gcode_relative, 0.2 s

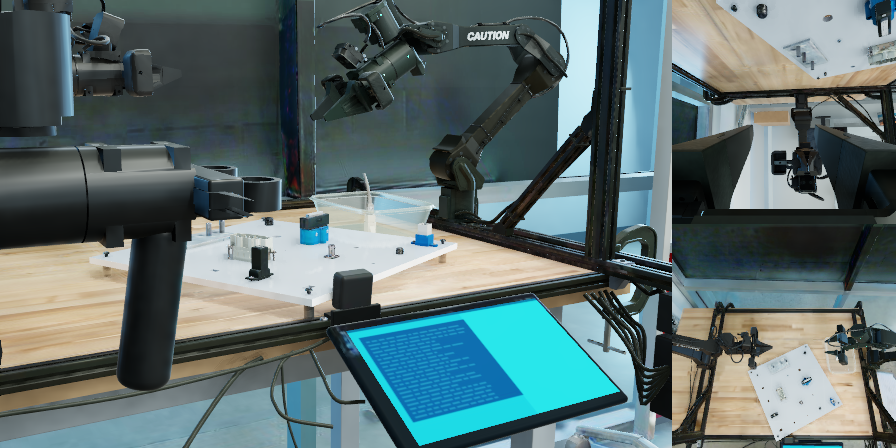R 273 -29 216, 83 -5 -55, 8 100 2, 51. Camera 909 1125 266, -49 -85 -18, -87 50 1

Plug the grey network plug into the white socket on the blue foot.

G91 G1 X-22.2 Y-4.4 Z-14.3 A0.1 B6.4 C-0.9 S40.3
